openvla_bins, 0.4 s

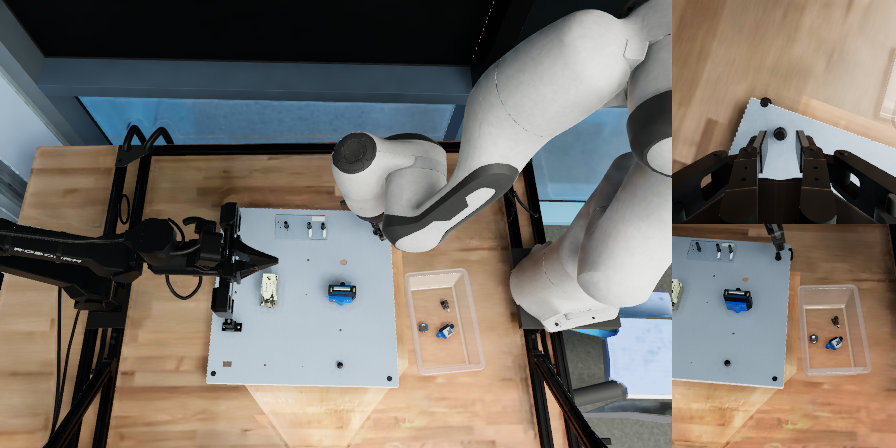R 89 -5 1071, 19 31 93, 35 87 -36, 26. Camera 1080, 1 -39 -92

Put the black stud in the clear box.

127 127 128 127 126 131 78
